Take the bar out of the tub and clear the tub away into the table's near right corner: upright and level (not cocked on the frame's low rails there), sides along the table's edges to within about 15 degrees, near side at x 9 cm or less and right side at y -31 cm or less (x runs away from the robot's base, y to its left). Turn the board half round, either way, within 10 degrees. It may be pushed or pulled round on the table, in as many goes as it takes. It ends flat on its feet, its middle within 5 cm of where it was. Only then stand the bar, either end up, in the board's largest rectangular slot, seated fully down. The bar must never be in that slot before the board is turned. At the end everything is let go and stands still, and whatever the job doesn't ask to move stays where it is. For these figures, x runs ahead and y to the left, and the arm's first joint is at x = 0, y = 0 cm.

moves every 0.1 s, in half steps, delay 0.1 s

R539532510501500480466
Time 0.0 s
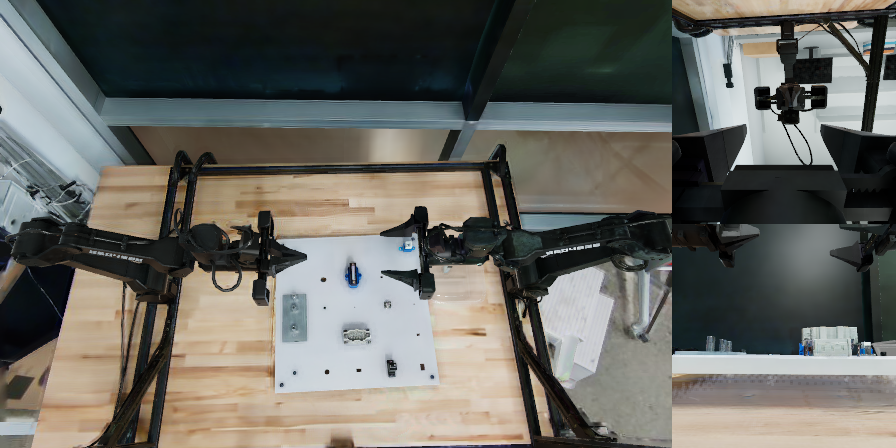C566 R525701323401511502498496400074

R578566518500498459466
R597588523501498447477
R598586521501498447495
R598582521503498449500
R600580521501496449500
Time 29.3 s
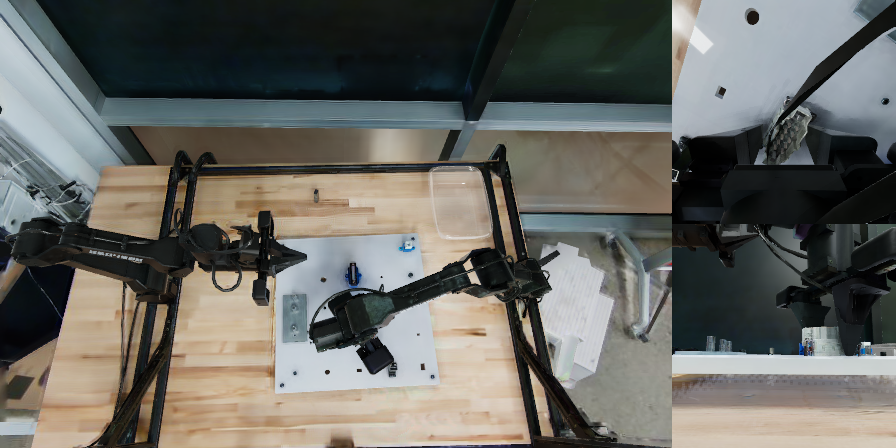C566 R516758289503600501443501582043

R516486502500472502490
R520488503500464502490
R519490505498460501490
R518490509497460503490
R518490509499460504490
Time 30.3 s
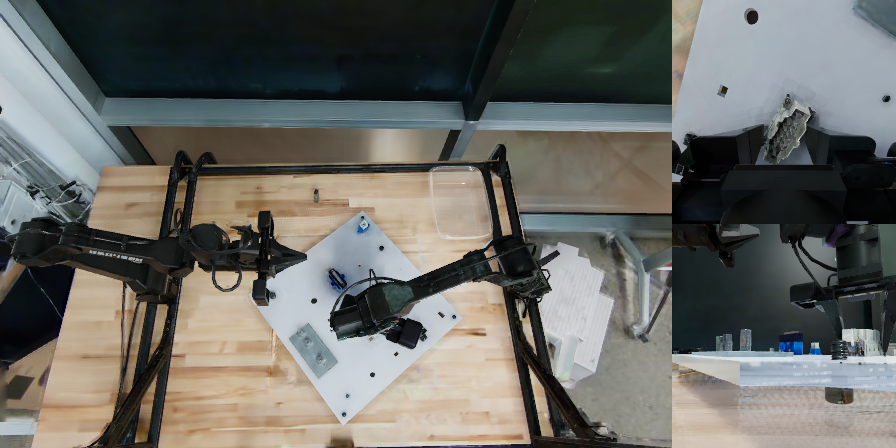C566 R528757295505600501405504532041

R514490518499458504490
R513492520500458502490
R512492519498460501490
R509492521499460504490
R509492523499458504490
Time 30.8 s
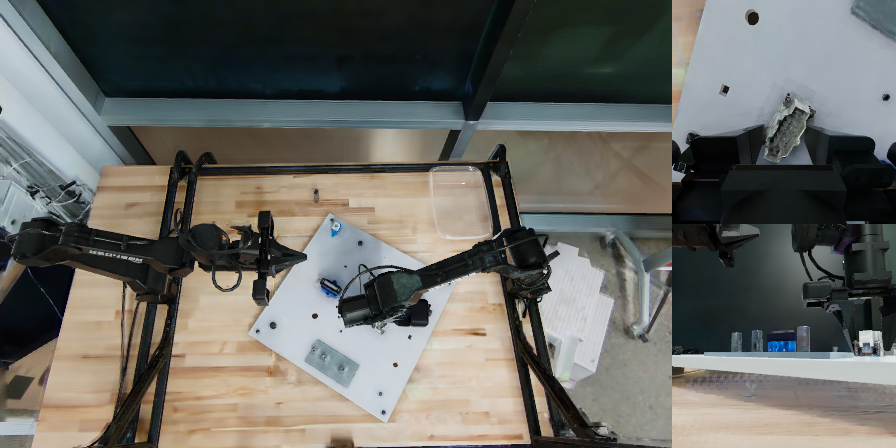C566 R532756301505600501400505499041

R507492522499458504490
R504492524500458502490
R504492524498460501490
R502492525500460502490
R499492527499460504490
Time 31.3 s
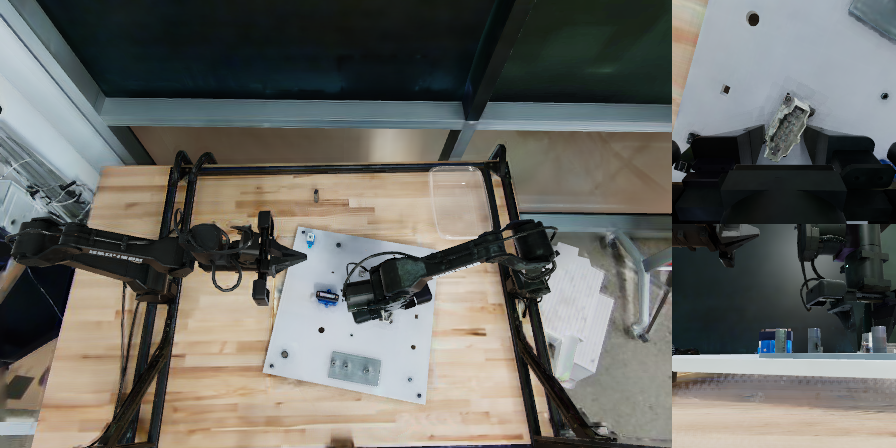C566 R534756308505600500407505464040

R498492524499458504490
R497492526500458502490
R496492526500458502490
R492492525500458502490
R490494524500460502490
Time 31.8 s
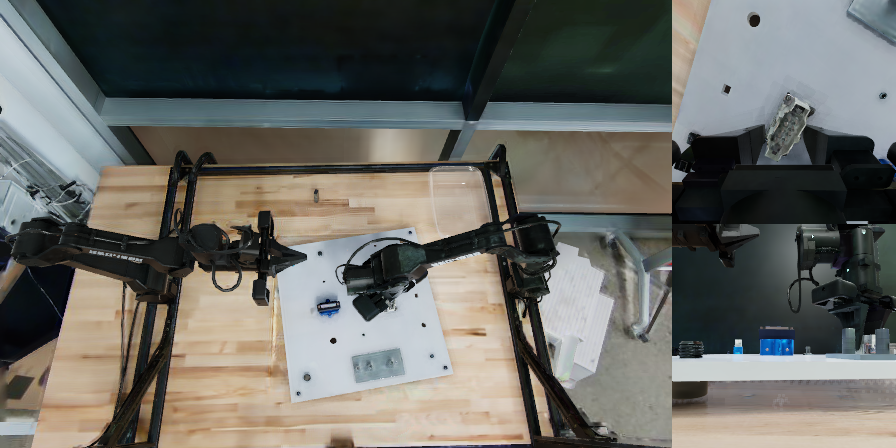C566 R534755315505600500427504431040

R488492524499460504490
R488492524499458504490
R486492523500458502490
R484492523500458502490
R482492522500460502490
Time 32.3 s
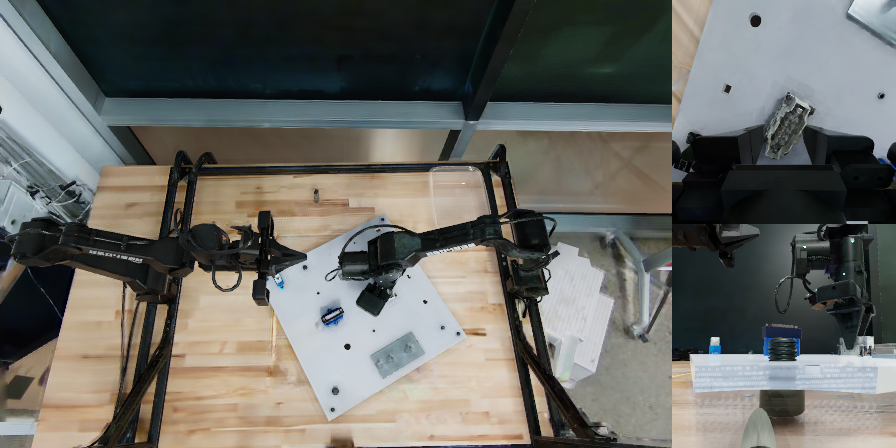C566 R531755321505600500452503412040

R482492522500460502490
R479492519499458504490
R479494519500458502490
R477492517500458502490
R476492514500458502490
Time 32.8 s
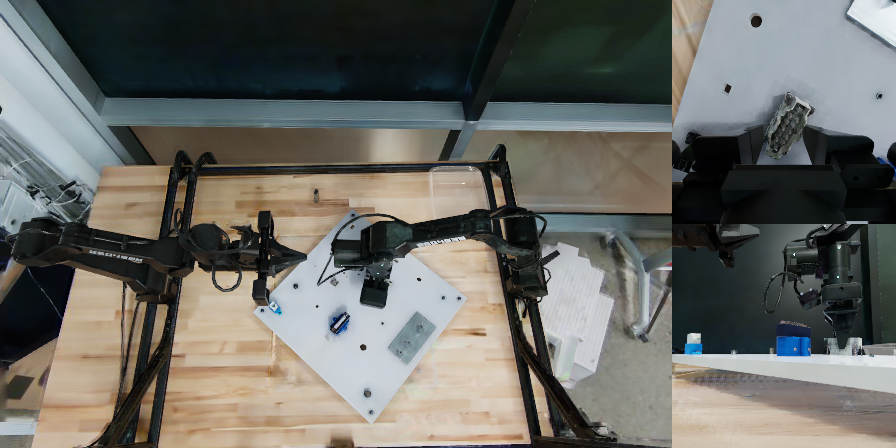C566 R527755327505600500489501401039

R476492512500460502490
R474492514501460502490
R475492510501458502490
R471492509500458502490
R472492505500458502490
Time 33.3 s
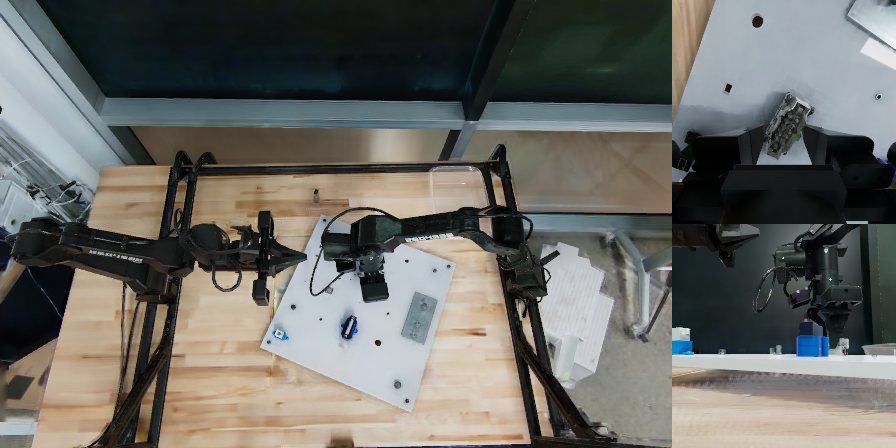C566 R521755330506600502524500403040

R470492505499458504490
R470492503499460504490
R468490502500460502490
R472492497500462502490
R474492497500466502490
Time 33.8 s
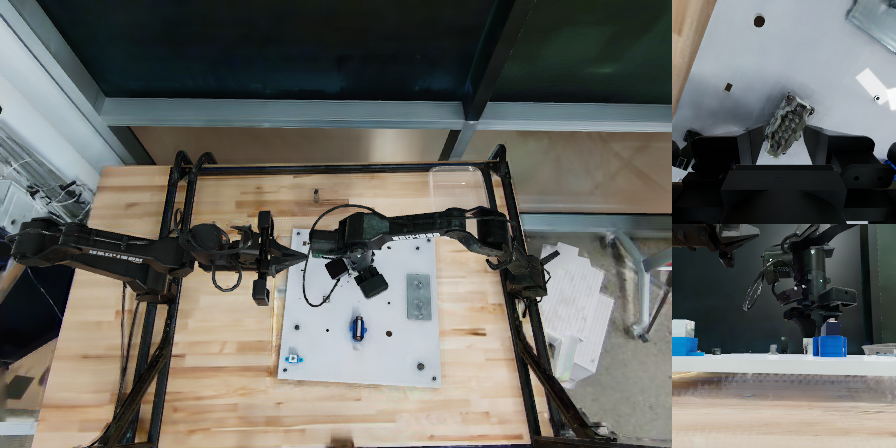C566 R514754331505600502554499416040

R486494498500480502490
R492494498500494502490
R499494498
R496492499
R497494497
R497494497
R498494500
R498494500
R497494497
R497494497
R498494500
R499494498
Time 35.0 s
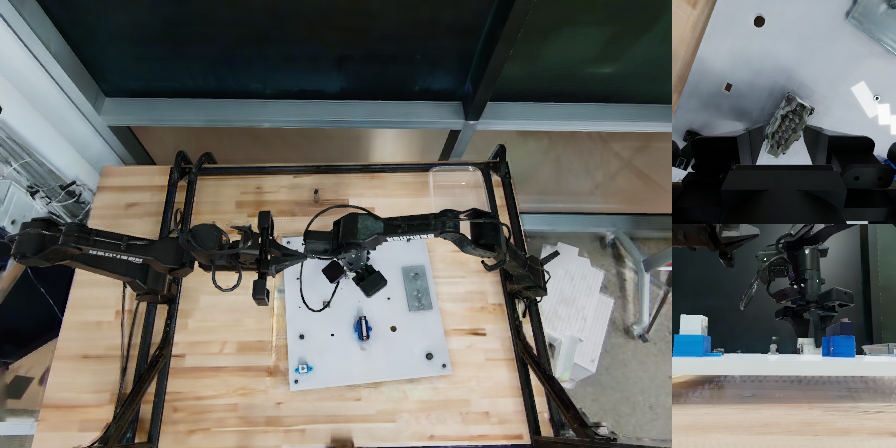C566 R513754331505600502559499419040

R497494497
R497494497500500502520
R497492497500500502520
R497494497500500502518
R498496500
R498496501
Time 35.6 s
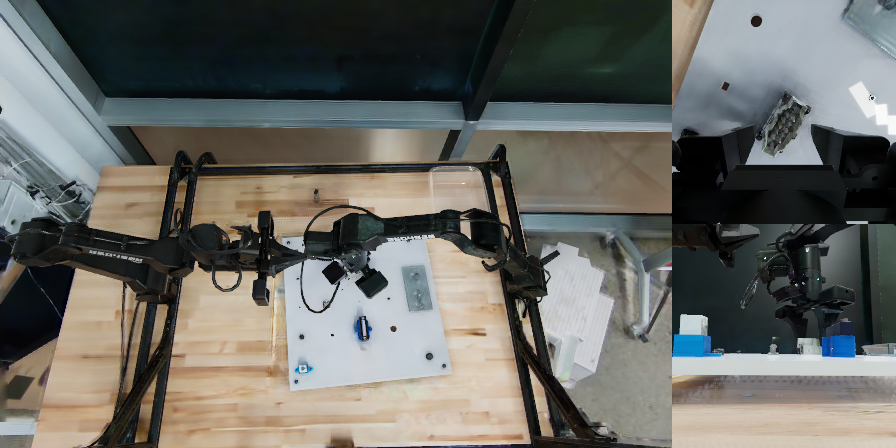C566 R514754330506600502560498420059

R498496501
R498496500
R502472515497508512500
R507448529495514519500
R503440554491530527500
R499444570486542530500
R490454588486550531500
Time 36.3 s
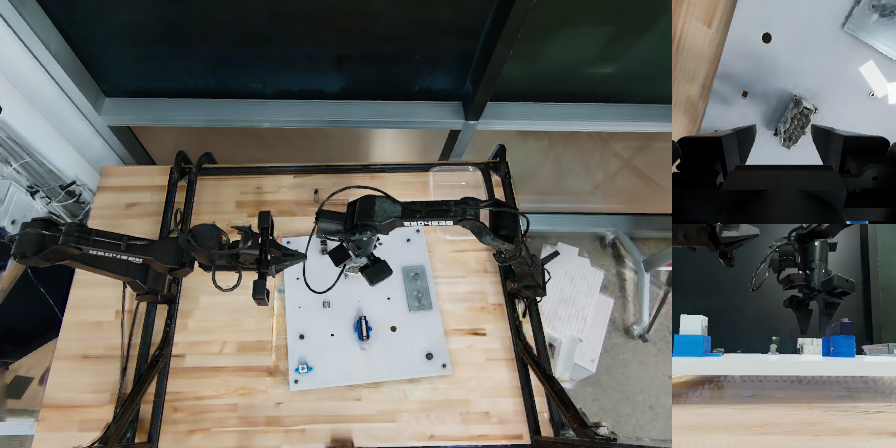C566 R514744339490599496545501410059

R482460596487552534500
R466474603492552533500
R454484608496552532500
R445490610501550529500
R441494611501548529500
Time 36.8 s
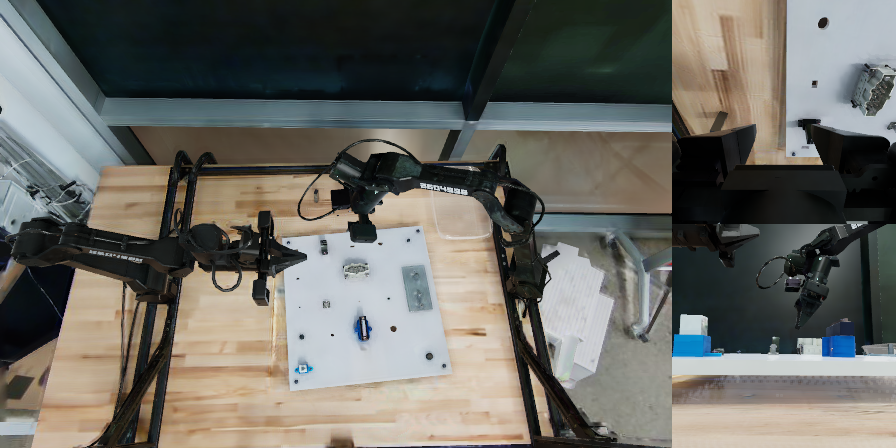C566 R504740367461592503497502400059

R443500603501542527500
R447504594502536525500
R455510573501522521500
R457518555499512518500
R476510529499506510500
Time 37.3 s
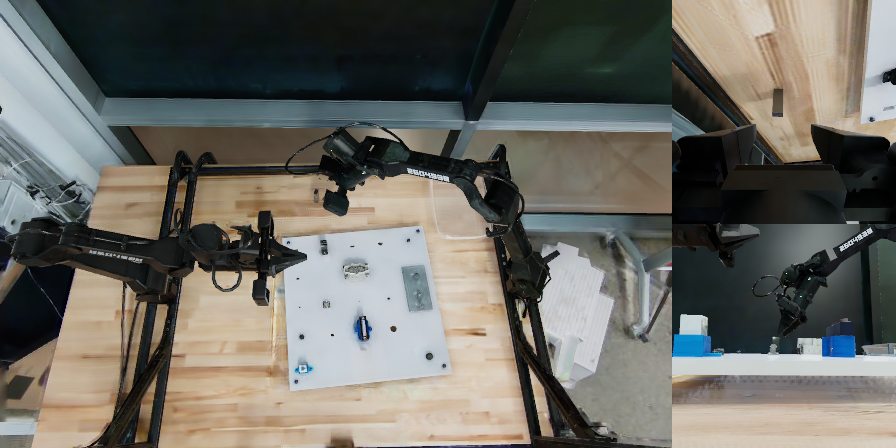C566 R494744385449585514475500403059

R489500510
R498492501
R498494501
R500494502
R498492501
R500494502
R498494501
R498494501
R500494502
R500494502
hold
R498492501
R497492503
R498496501
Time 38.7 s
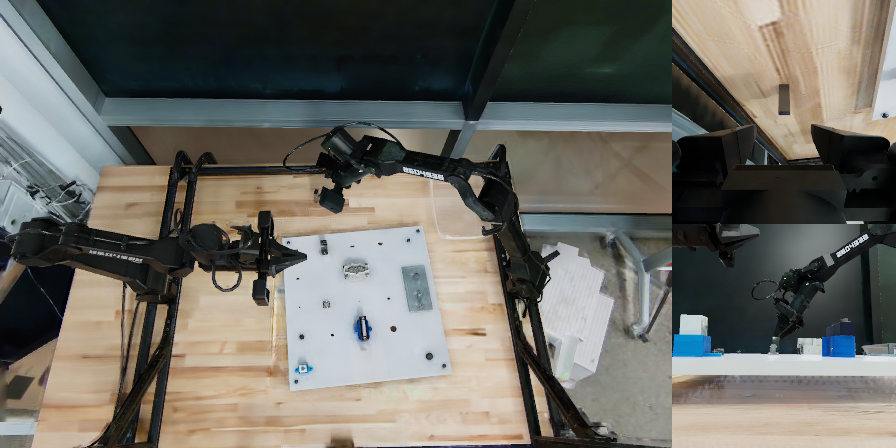C566 R493744386447584514474500403059

hold
hold
R498496500
hold
R489518503
R480540507
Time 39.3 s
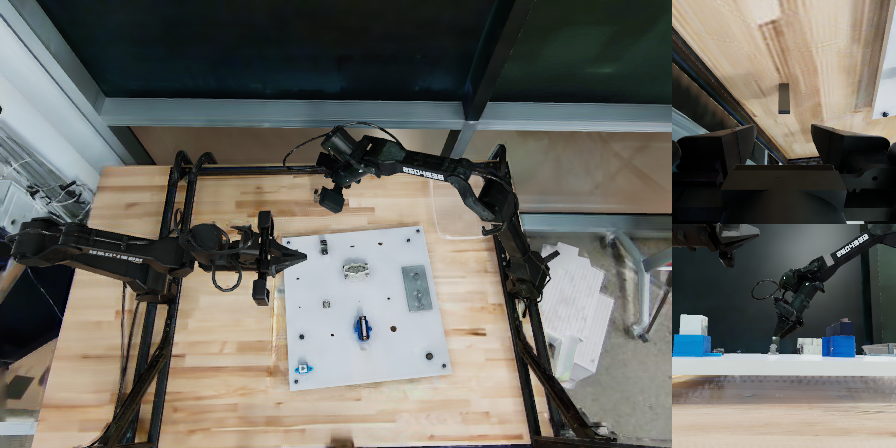C566 R492745386447584514474500403059

R478548507
R480544505
R487536503
R491528504
R496514501
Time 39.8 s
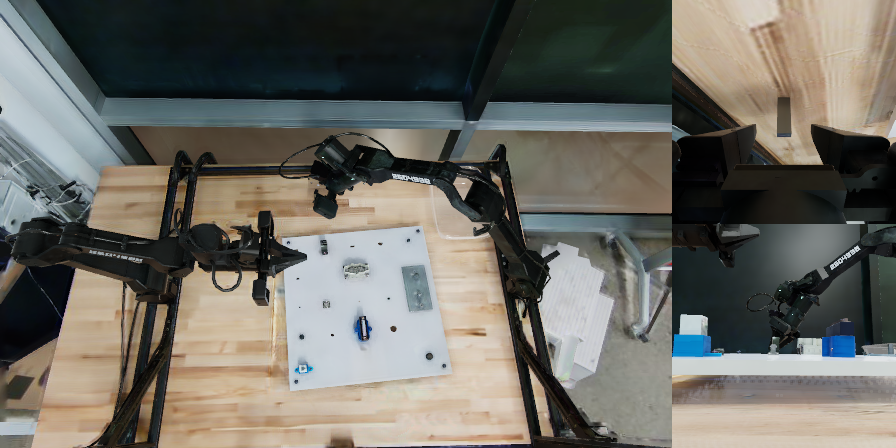C566 R488756387447584514474500403059

R498504500
hold
hold
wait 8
R500500502500498500460
R500498502500500500460
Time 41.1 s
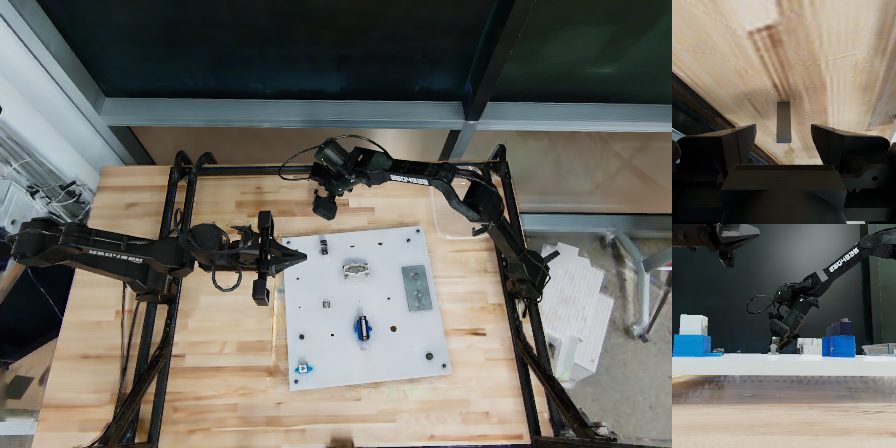C566 R488757387447584514474500403047

R500498502502500500460
R502502500500500500472
R500502498500500500485
R500502500500500500485
R502502499500500498485
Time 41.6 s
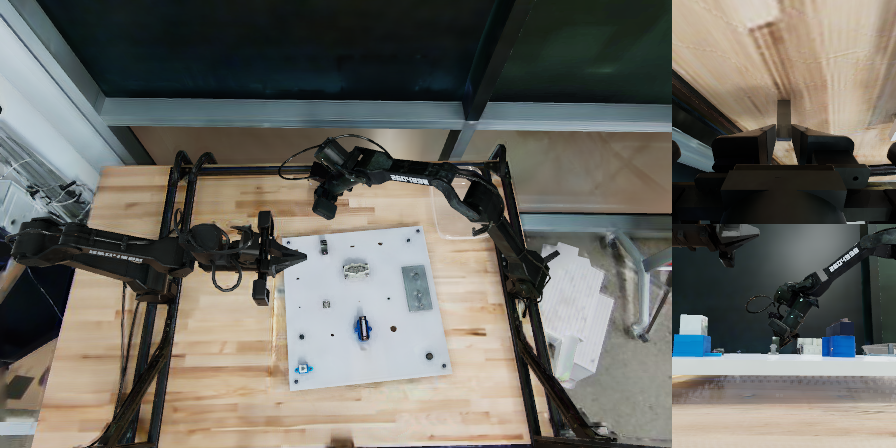C566 R488756387447583514474500403015

hold
hold
R499474496
R496448491
R491434471497496503490
R487434455496492507490
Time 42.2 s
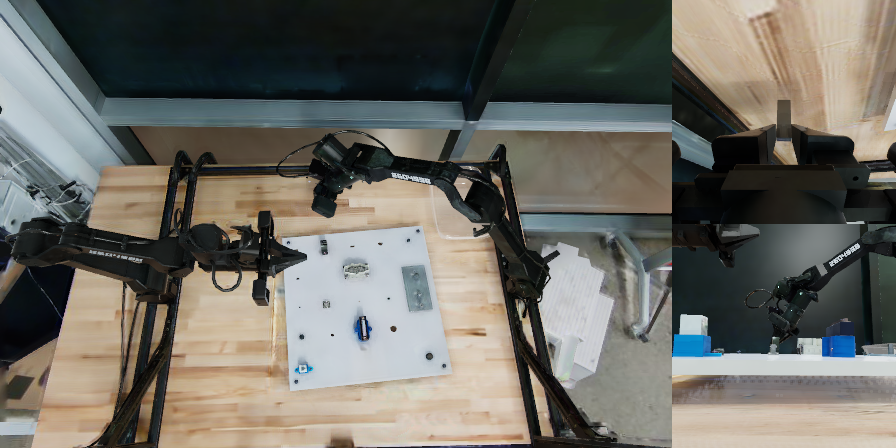C566 R487747384446583513475499403015

R482456433493484511490
R474470415490478514490
R472488400487474517490
R471494396487472519490
R472500398489474520490
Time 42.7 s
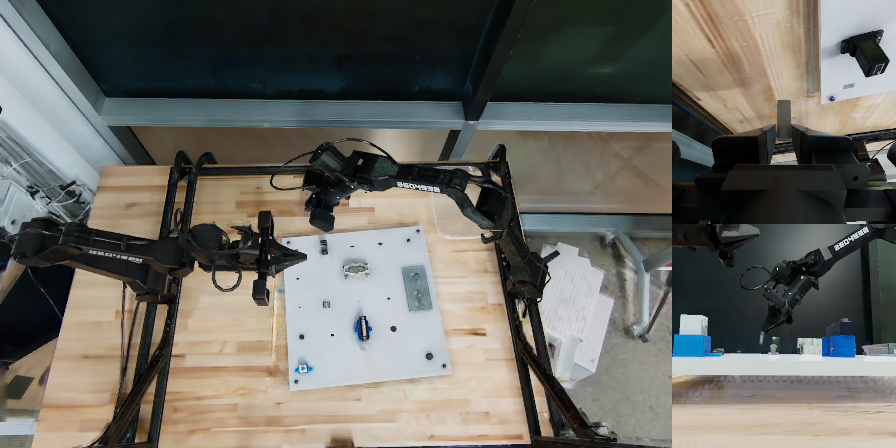C566 R481742365436576496493489401015

R474500400489474520490
R481506421490480514490
R487512439494486509490
R494518466497494503490
R499522481
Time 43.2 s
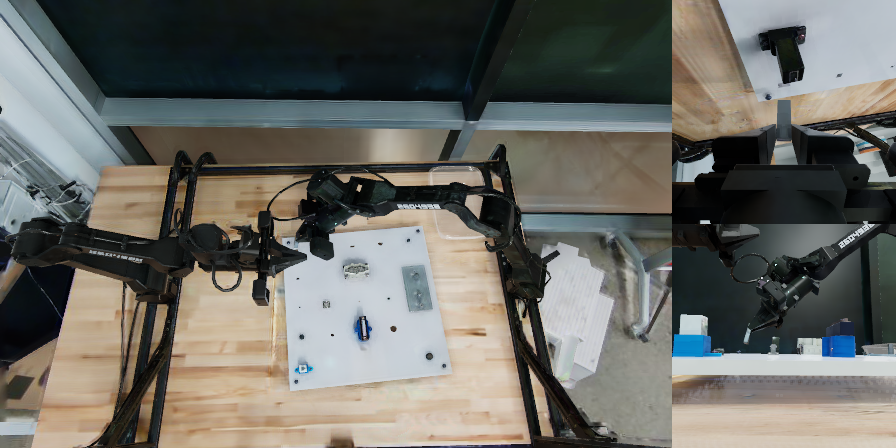C566 R477744346430569481509483402015

R500514492
R501508496
hold
hold
R498508500
R496518499
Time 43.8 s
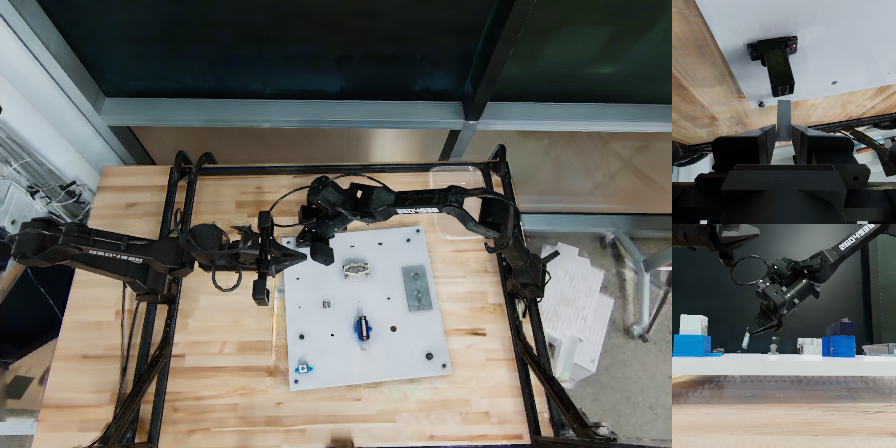C566 R477746346429568481509482402015

R498522501
R500518500
R501512502
R503510505
R503504511
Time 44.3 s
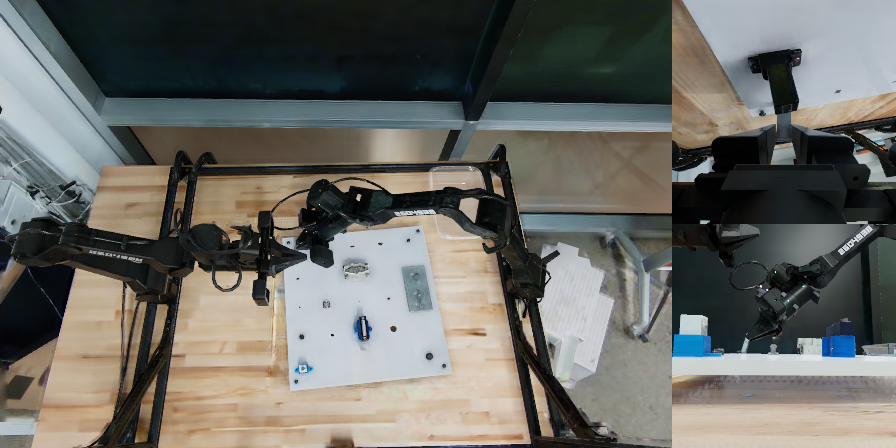C566 R477749346429568481509482402015

R505506512
R505504514
R506502510
R506504508
R506506508
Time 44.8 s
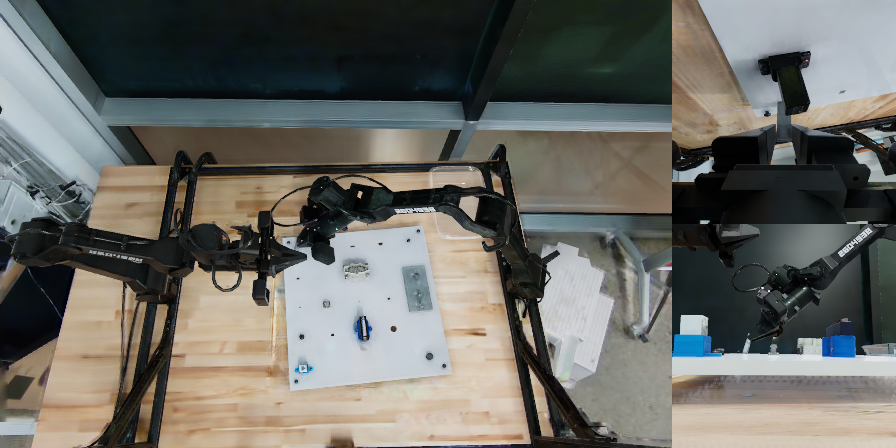C566 R477750348429568480510482402015

R501508502508500492490
R498508500515498483490
R493508494520498478490
R494512490520498478490
R494514490520500480490
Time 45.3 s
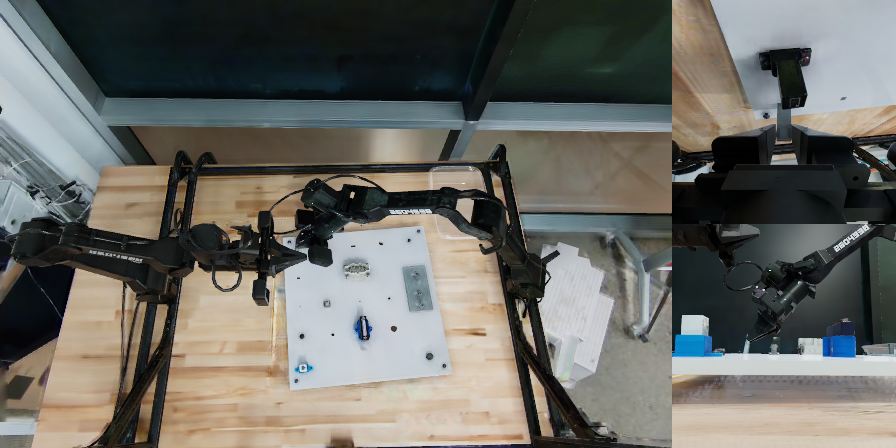C566 R476751347438578488510493401015

R491514487517500482490
R494508492511500488490
R497508497503500495490
R497510497
R498512500
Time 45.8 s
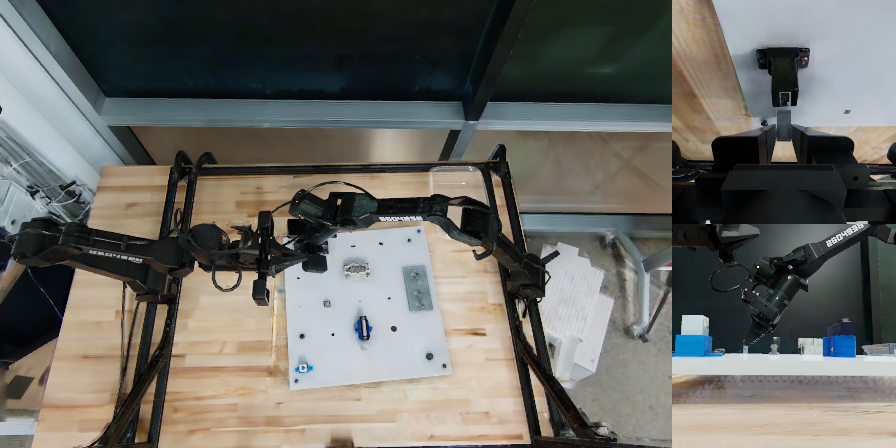C566 R476754346446584495510500400015

R499510498
R499510498
R500512498
R500508498
R500506498
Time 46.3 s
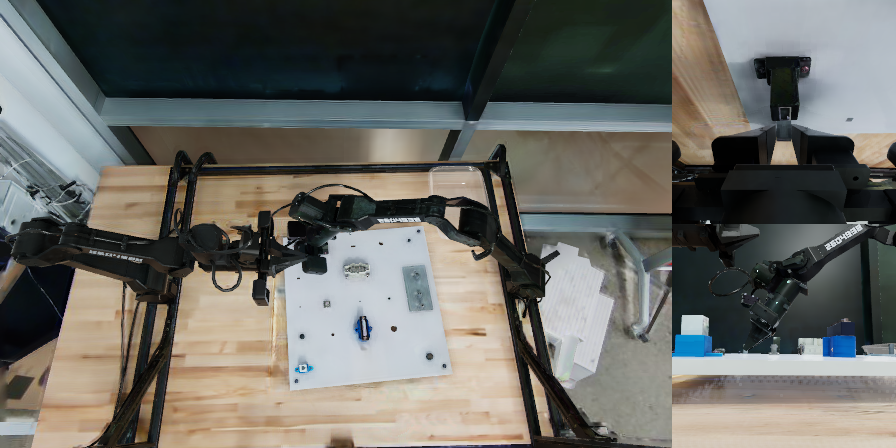C566 R476756346446584495510500400015

R500506498
R500506498
R500506498
hold
hold
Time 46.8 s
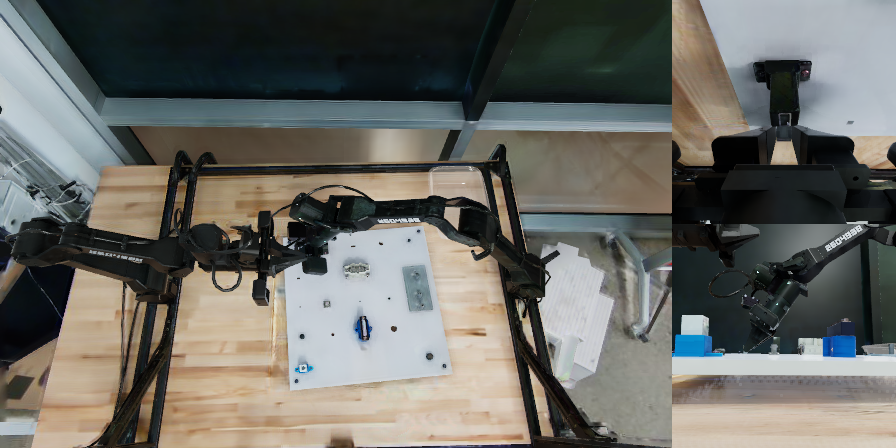C566 R475757346446584495510500400017

R499500498500498500529
R499500498500498500529
R500502498500500500524
R500500502500500500505
hold
hold
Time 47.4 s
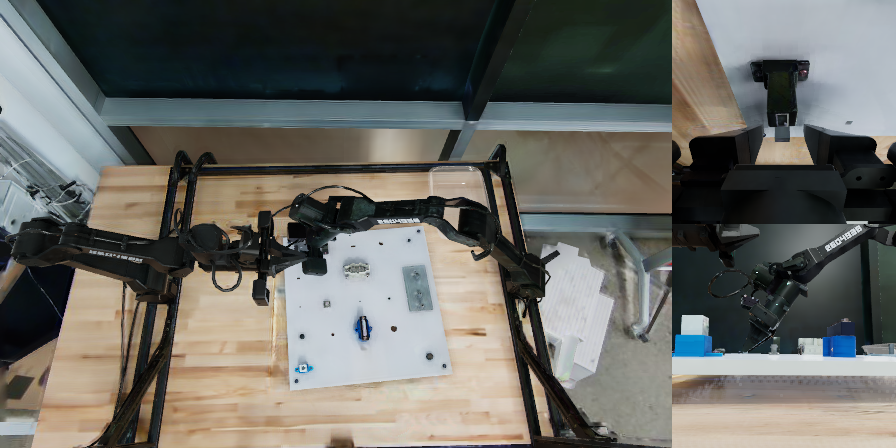C566 R475757345446584494510499401042

hold
R510480502
R517454504
R530432514
R539428518
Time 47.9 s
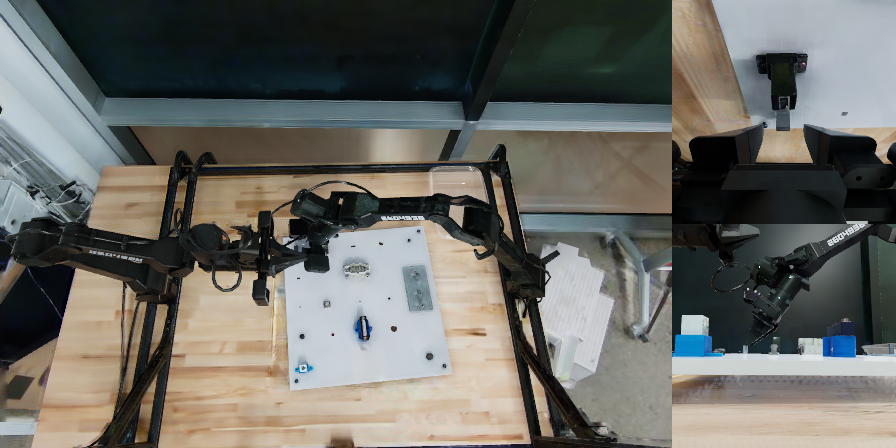C566 R478749346446584494510499401042

R548422531
R553422536
R533452525
R511484507
hold
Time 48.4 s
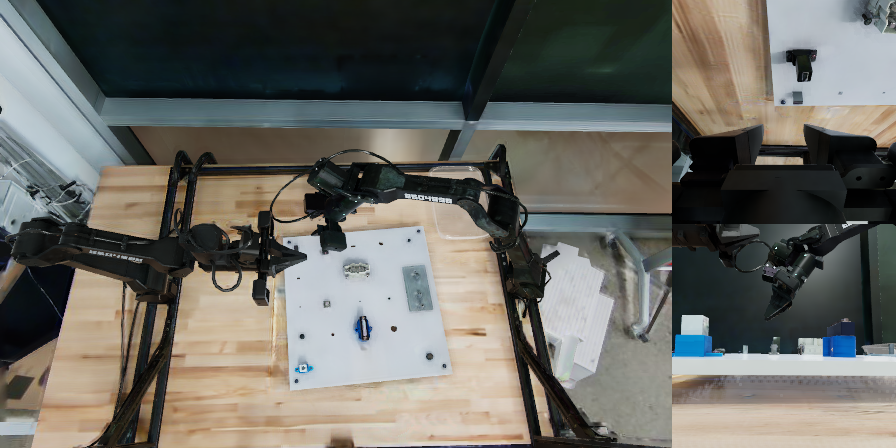C566 R486735352446584494511500401042

hold
hold
hold
hold
hold
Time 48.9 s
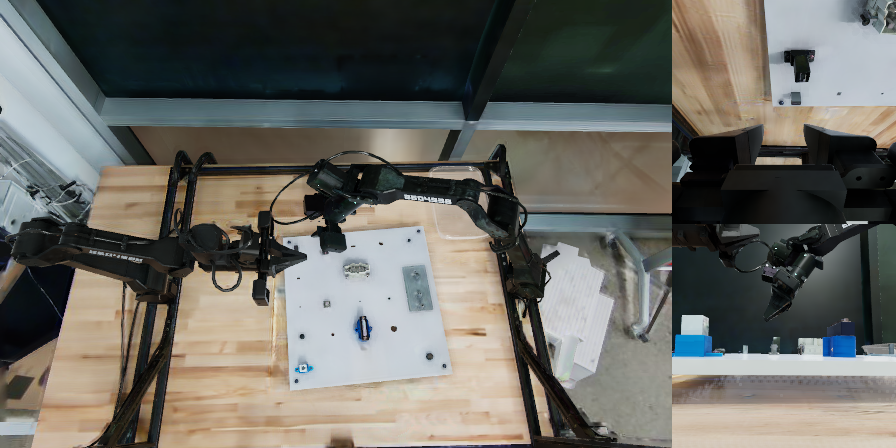C566 R486735352446584494511499401043

hold
hold
hold
hold
hold
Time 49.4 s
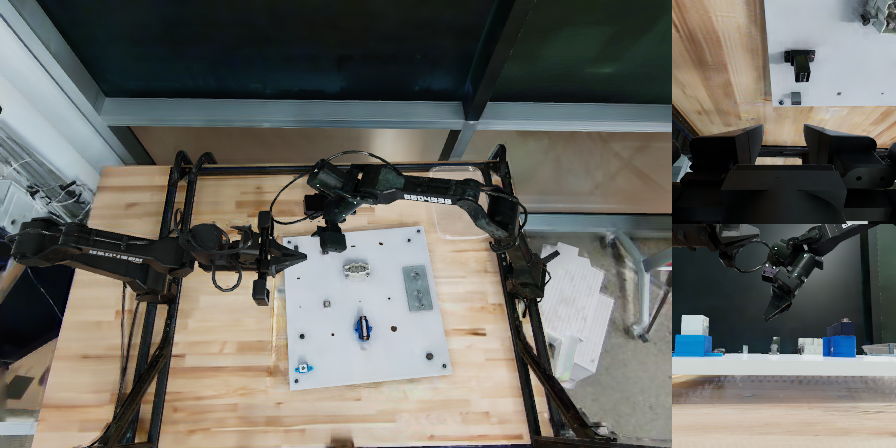C566 R486735352446584494511499401043

hold
hold
hold
hold
hold
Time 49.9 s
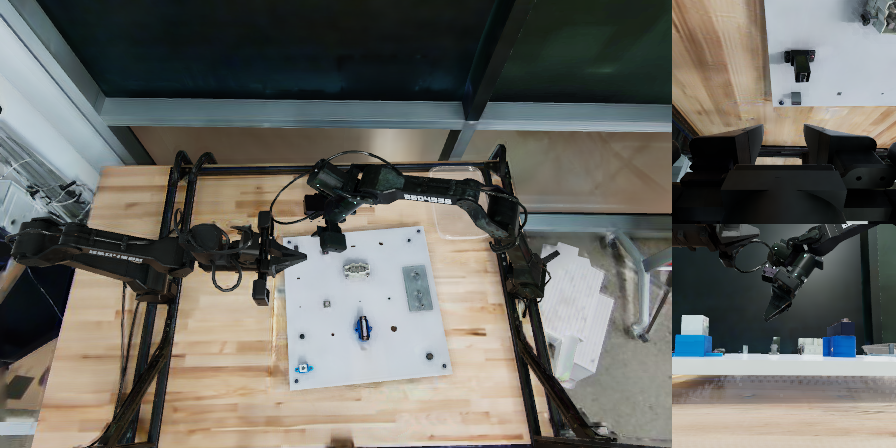C566 R486735352446584494511499401043

done
